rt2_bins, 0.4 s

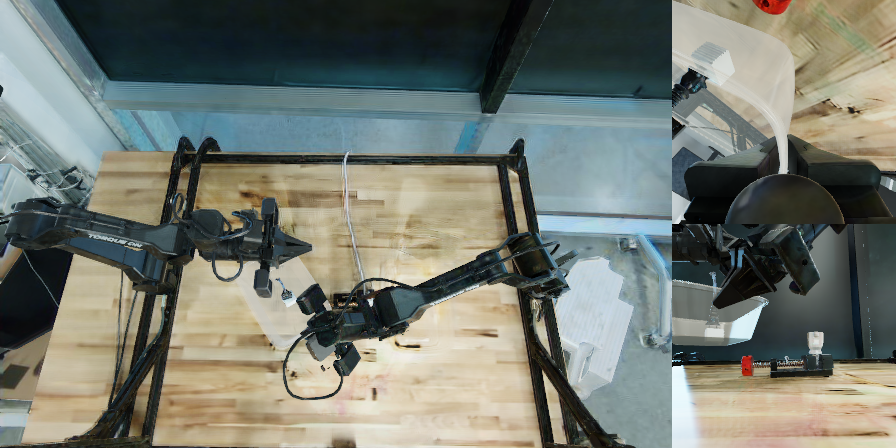R 547 138 110, 70 0 -71, -49 73 -48, 5. Camera 477 303 1040, 1 -41 -91, -100 -2 0

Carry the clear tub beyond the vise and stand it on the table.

0 161 126 112 127 128 138 255
